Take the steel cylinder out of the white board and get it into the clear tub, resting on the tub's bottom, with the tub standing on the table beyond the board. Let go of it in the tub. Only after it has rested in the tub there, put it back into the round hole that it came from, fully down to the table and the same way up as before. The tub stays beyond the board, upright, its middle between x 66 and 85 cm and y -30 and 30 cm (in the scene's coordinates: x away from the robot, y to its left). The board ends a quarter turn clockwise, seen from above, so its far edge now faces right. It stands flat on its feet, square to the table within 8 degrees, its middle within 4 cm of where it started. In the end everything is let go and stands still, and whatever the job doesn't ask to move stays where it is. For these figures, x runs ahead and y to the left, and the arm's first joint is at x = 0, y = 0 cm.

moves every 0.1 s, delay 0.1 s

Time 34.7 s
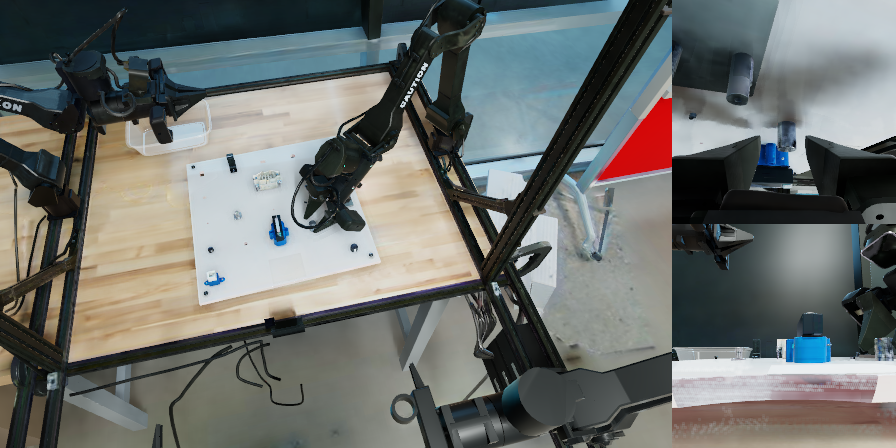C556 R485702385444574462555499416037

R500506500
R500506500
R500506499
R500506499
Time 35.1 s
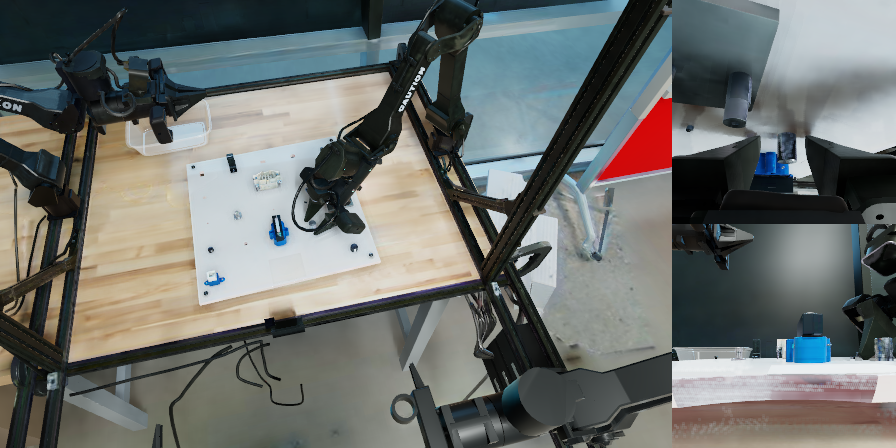C556 R485704385444573462555499416037

R500500500
R500500500
hold
hold
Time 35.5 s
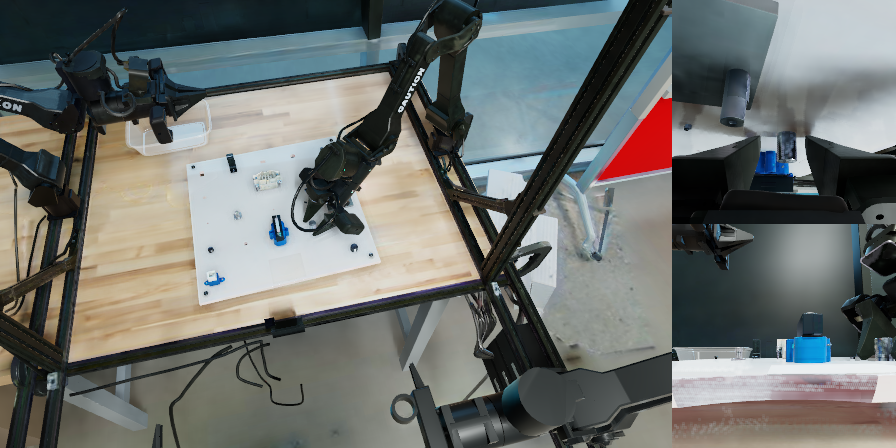C556 R485704384443573462555499416037

hold
R502499500500500500492
R503496500500500500492
R503497500500500500464
R501497499500500500469
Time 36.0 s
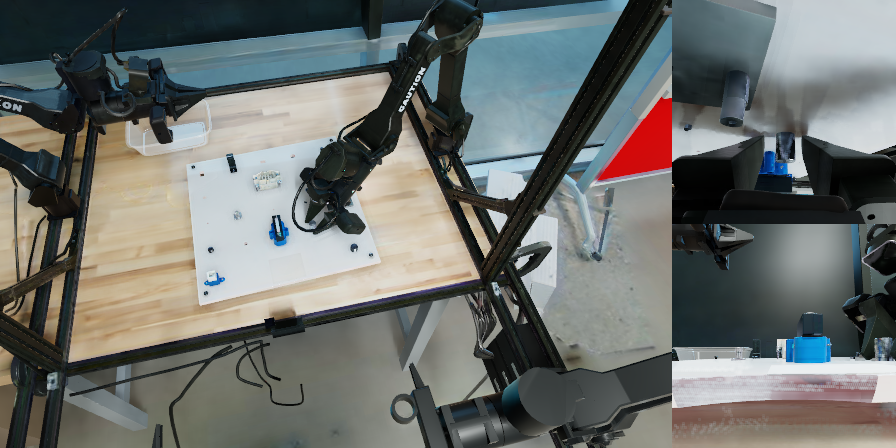C556 R485704385444574462555499416025

R499499500500500500481
R499499500500500501485
R499499500500500501485
R500499500500500500485
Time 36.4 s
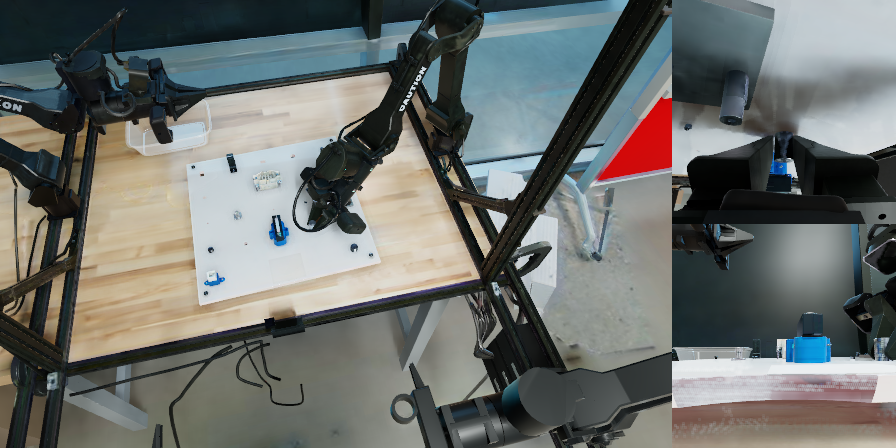C556 R486704385444574462555499416015

R500495500
R499490499
R500485499
R499482500
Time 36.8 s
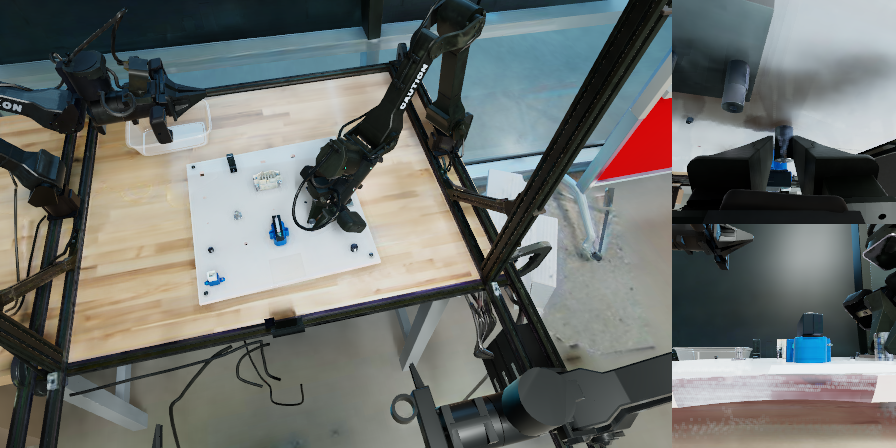C556 R486702385444574463555499416015

R499480499
R499479500
R499477500
R499476499
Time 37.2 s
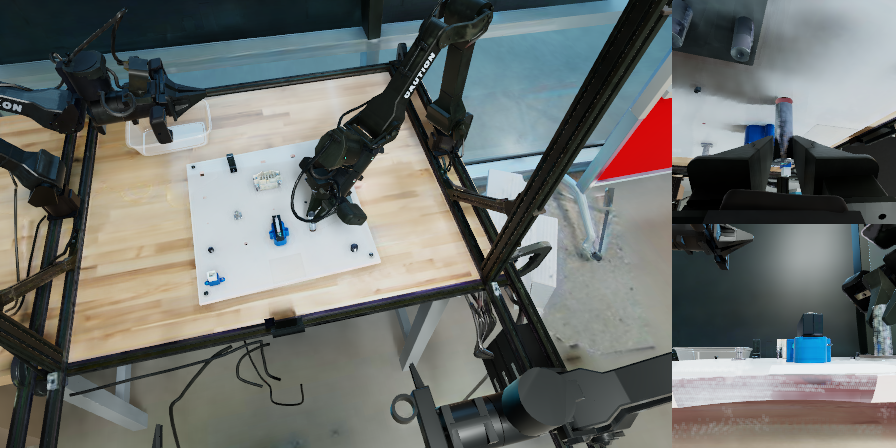C556 R486693385444574463555499416015

R499485499
R500494499
hold
hold
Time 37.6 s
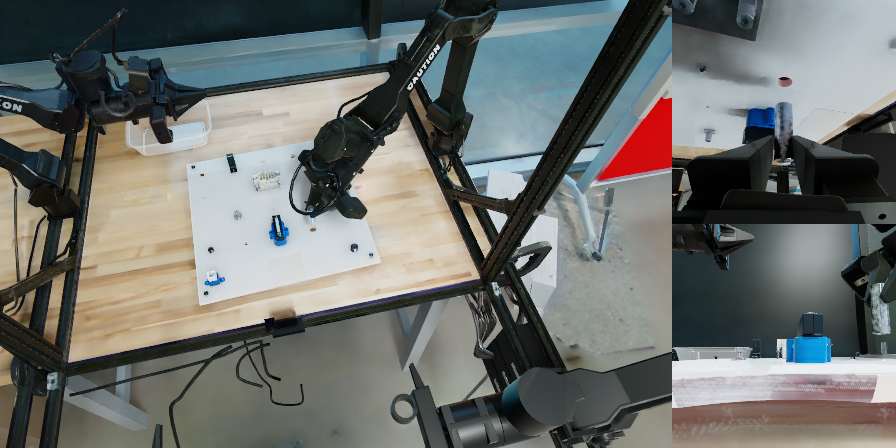C556 R485690385444574463555499416015

R499498500
R499498500
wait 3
R498491507
R496483514
R490484523500503501490
R485489529500505500490
R482493531500506500490
